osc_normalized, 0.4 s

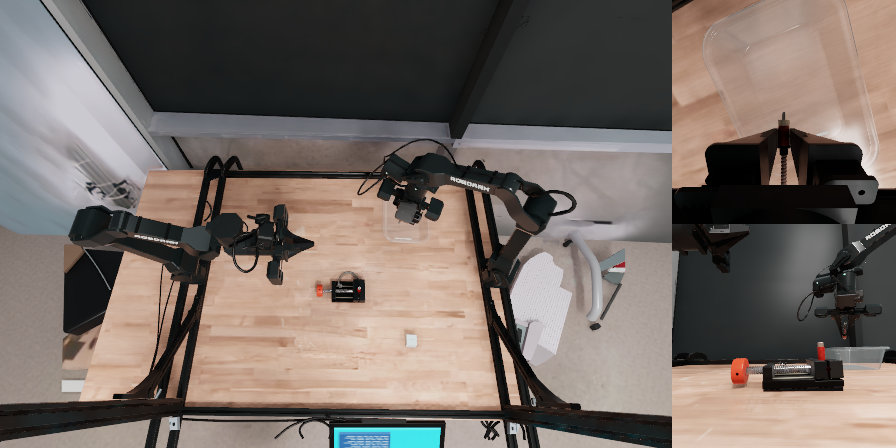R 273 -190 102, 6 -9 -99, -92 38 -9, 11. Camera 473 324 1046, 1 -44 -90, -100 -2 0

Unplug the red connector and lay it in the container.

[-0.087, -0.157, -0.214, -0.137, 0.154, 0.144, 1.00]
